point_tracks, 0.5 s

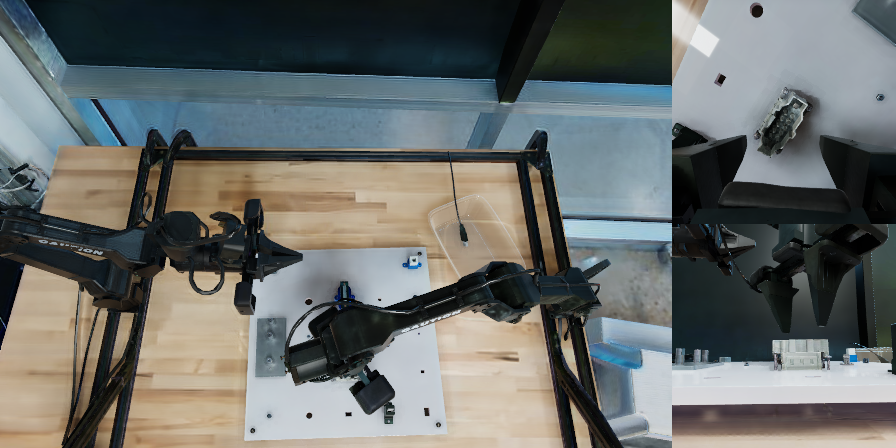R 23 267 934, -1 44 90, -57 -74 36, 62. Camera 1044, 1 -43 -90
0: (350.3, 353.7, 0.826)
1: (360.8, 385.4, 0.919)
2: (335.7, 348.5, 0.948)

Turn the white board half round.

0: (349.1, 356.1, 0.832)
1: (359.7, 387.6, 0.925)
2: (334.7, 350.7, 0.954)
